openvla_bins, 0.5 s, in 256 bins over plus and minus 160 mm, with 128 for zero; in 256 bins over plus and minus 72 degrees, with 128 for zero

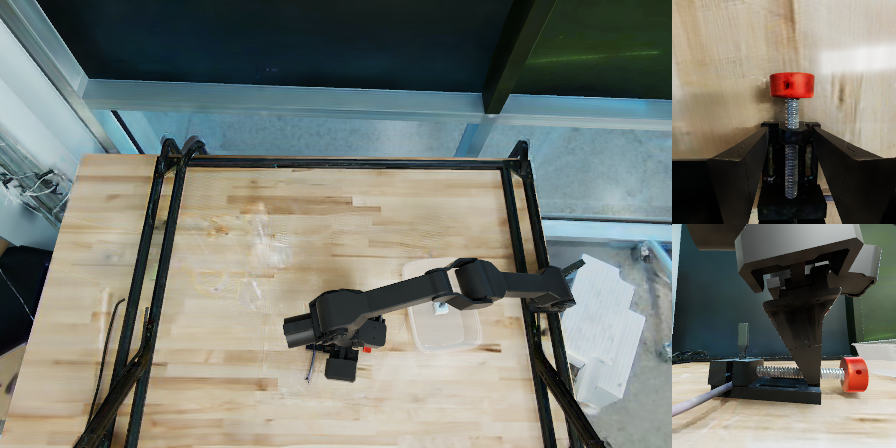R 28 259 1015, 14 44 89, -14 90 -42, 39. Camera 1056, 1 -42 -91

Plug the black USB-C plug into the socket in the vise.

128 119 109 129 122 131 121
